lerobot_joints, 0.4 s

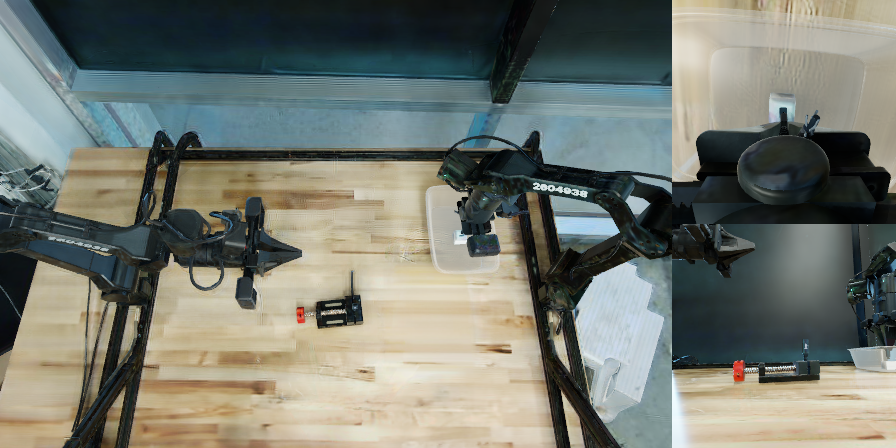R joints -38 84 49 -54 0 135, 186 -145 65, 2 -1 -100, 11 -99 1, 7. Camera 458 297 1027, 2 -42 -91, -100 -2 -1
{"j1.pos": -38.4, "j2.pos": 83.8, "j3.pos": 49.3, "j4.pos": -53.8, "j5.pos": 0.0, "j6.pos": 135.4, "grip.pos": 9}

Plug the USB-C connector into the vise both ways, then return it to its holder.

{"j1.pos": -38.6, "j2.pos": 84.4, "j3.pos": 48.2, "j4.pos": -52.0, "j5.pos": 0.0, "j6.pos": 135.6, "grip.pos": 0}
